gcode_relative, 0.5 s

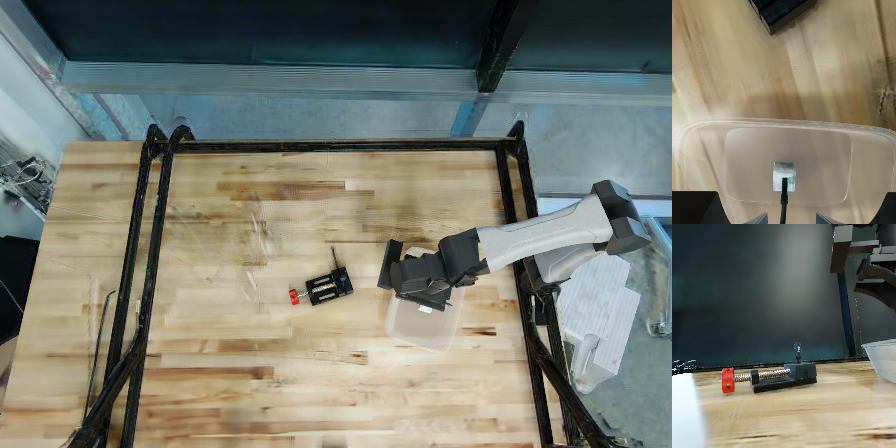R 252 47 96, 17 -7 -98, -27 -96 2, 41. Camera 467 282 1073, -1 -38 -93, -100 1 1

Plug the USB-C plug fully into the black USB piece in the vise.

G91 G1 X-4.3 Y2.8 Z-31.1 A0.3 B0.1 C-1.1 S36.6
